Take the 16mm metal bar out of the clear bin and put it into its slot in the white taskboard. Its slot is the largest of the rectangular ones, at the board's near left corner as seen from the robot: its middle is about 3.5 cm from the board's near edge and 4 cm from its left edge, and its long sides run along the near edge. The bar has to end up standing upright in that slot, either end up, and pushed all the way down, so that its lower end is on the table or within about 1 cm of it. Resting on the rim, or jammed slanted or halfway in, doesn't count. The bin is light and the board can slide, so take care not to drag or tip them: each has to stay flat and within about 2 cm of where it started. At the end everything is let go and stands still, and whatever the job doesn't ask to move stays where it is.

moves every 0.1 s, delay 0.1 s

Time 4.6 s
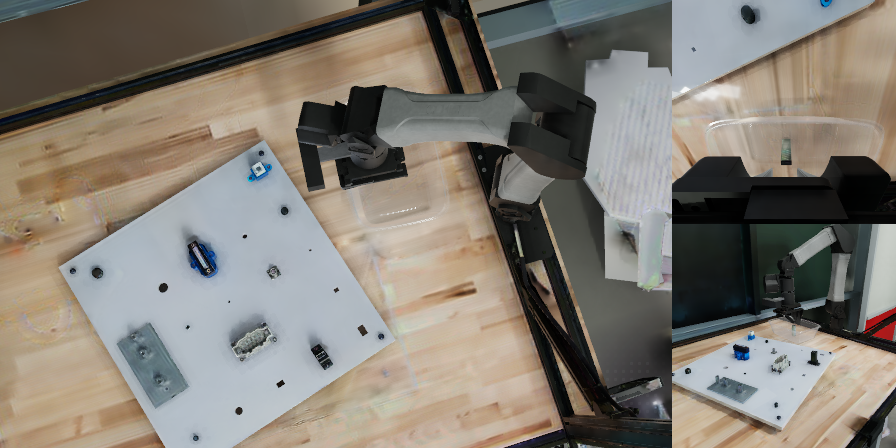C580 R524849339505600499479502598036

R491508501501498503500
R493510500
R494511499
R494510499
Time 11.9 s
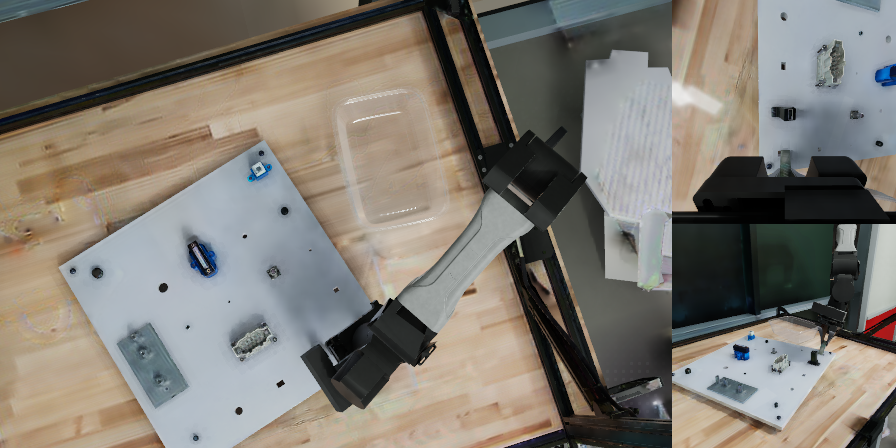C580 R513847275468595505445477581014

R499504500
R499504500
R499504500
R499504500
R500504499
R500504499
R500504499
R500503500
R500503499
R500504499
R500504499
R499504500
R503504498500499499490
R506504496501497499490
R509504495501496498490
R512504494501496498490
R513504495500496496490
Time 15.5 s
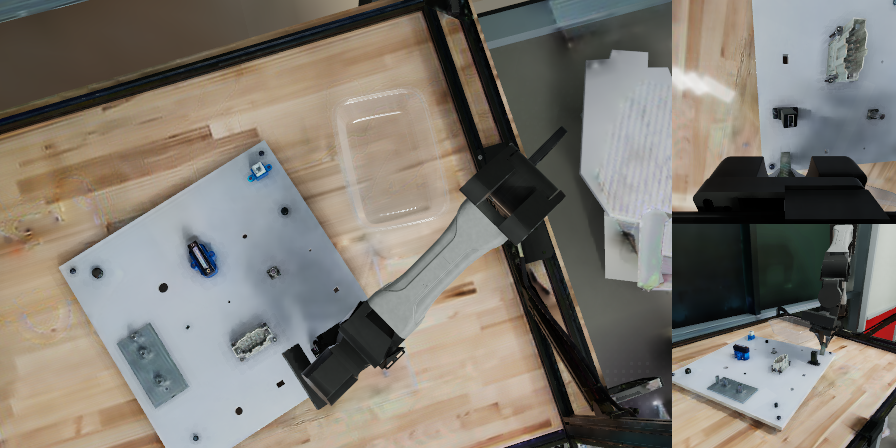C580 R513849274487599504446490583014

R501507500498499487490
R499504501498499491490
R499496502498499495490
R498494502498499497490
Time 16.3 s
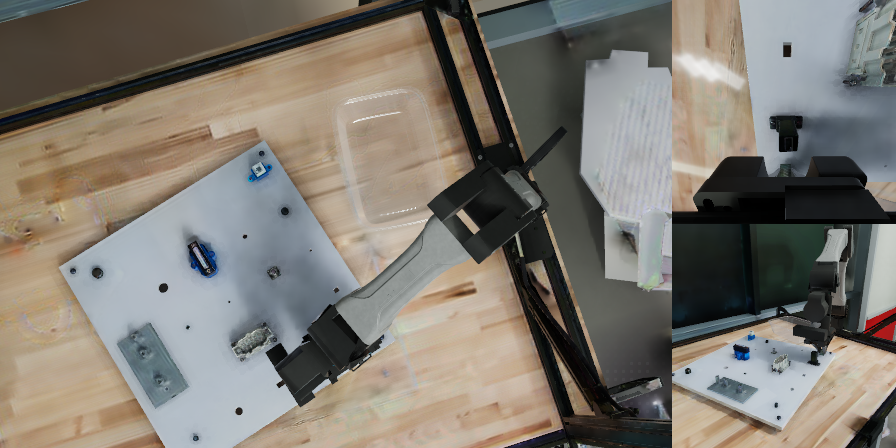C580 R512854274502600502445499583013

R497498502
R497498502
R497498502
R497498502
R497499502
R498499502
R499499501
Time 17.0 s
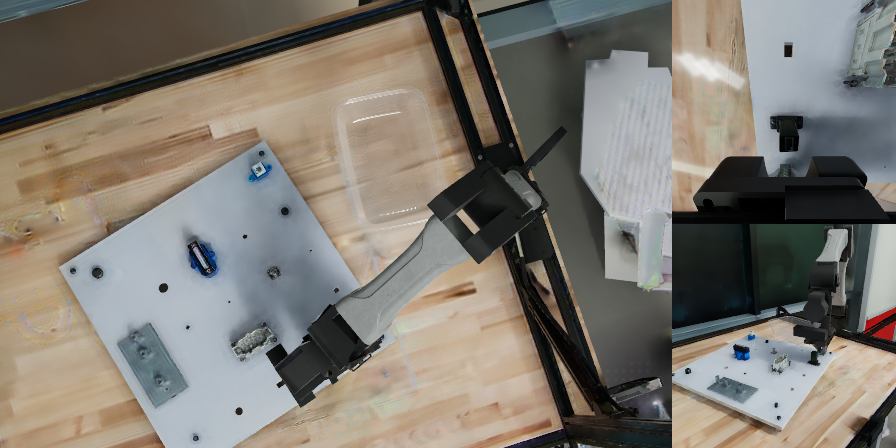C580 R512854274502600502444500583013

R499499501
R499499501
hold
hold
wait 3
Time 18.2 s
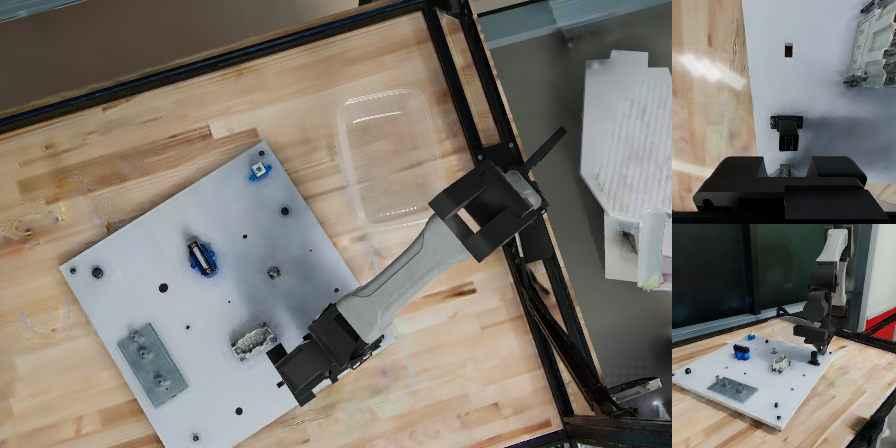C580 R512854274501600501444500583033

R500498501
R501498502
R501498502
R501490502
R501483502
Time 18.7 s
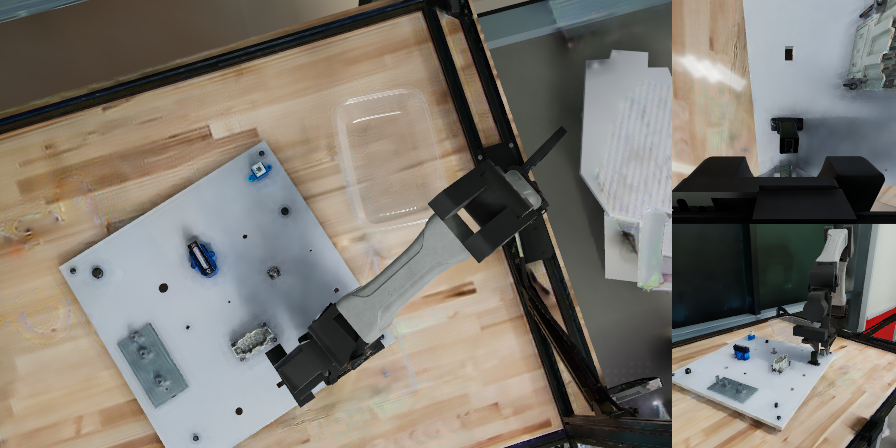C580 R512854274501600501444500583032

R501470502
R499458501
R504450505
R511447511
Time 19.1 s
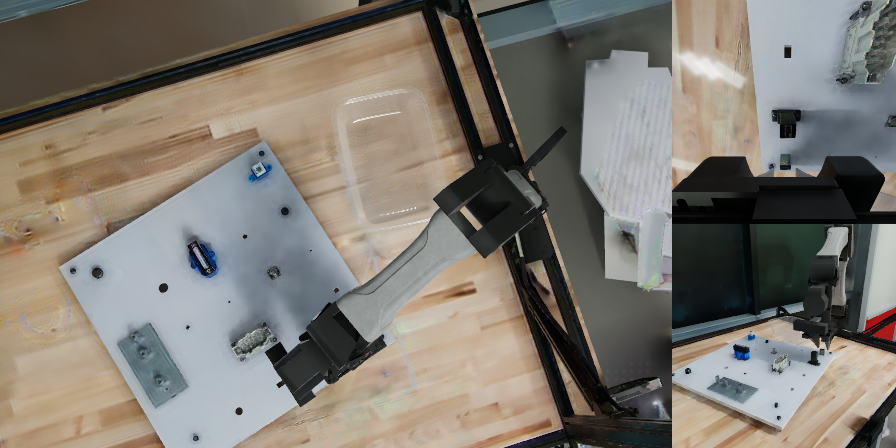C580 R512848274502600501444500583032

R519457517
R522467520
R516481515
R511492510
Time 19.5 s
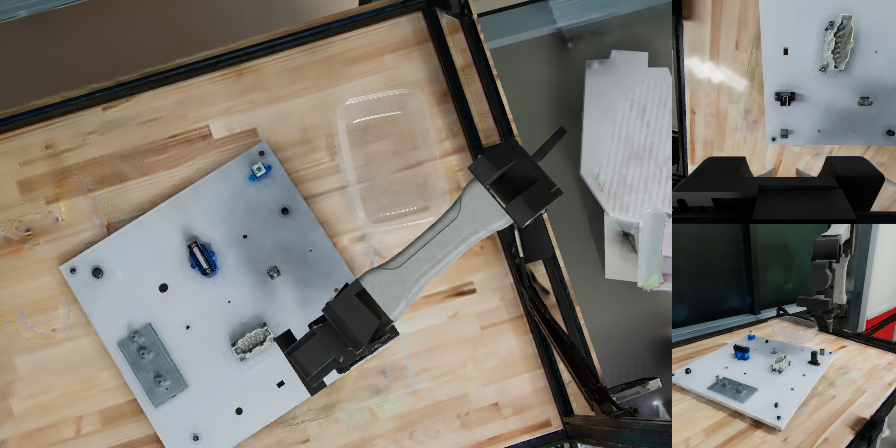C580 R517834278499600499444500583032

R506499506502500498500
R504501504
R503501504
R502500503
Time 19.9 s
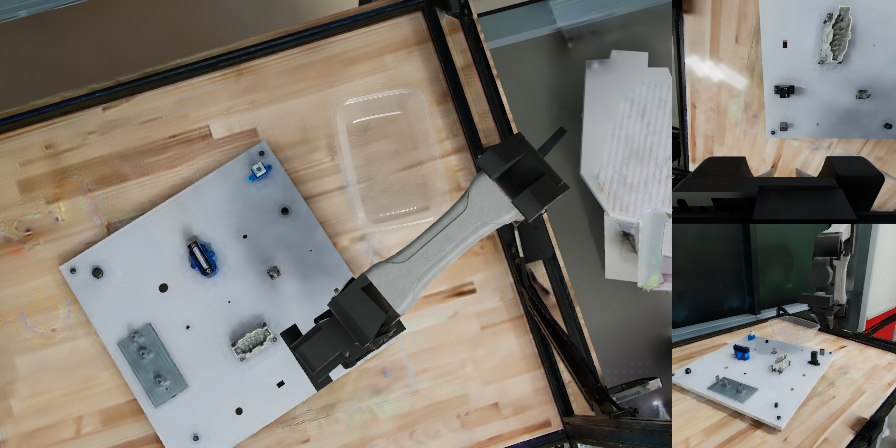C580 R518834279500600500444500583032

R502499502
R501499502
hold
hold
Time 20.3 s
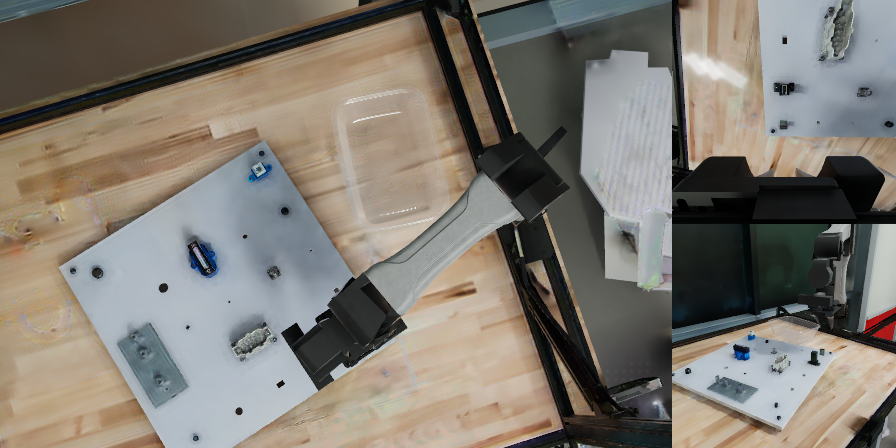C580 R518834279501600501444500583032

hold
hold
hold
hold
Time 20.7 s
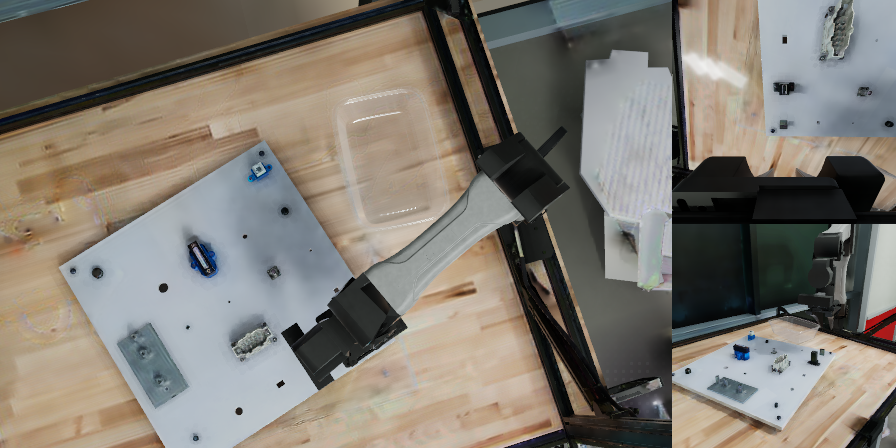C580 R518834279501600501444500583032

hold
hold
hold
hold
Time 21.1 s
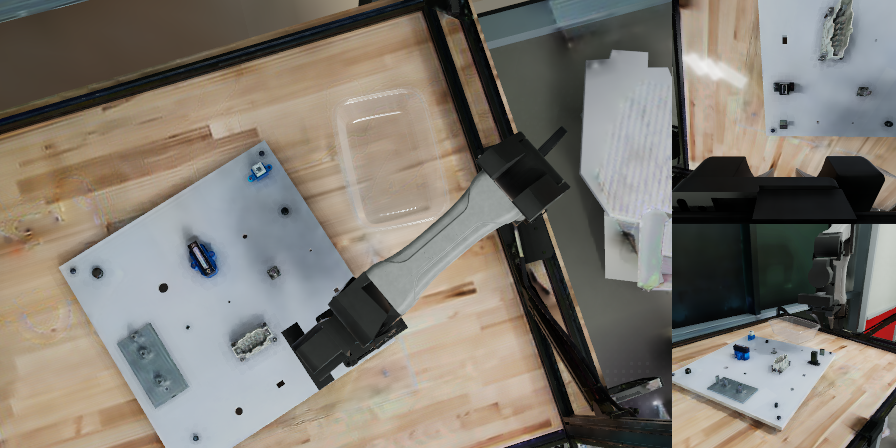C580 R518834279501600501444500583032

hold
hold
hold
hold
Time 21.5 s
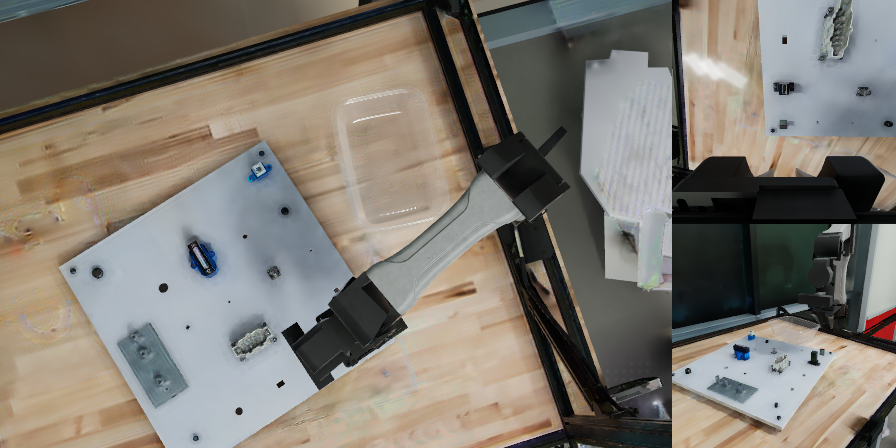C580 R518834279501600501444500583032

done
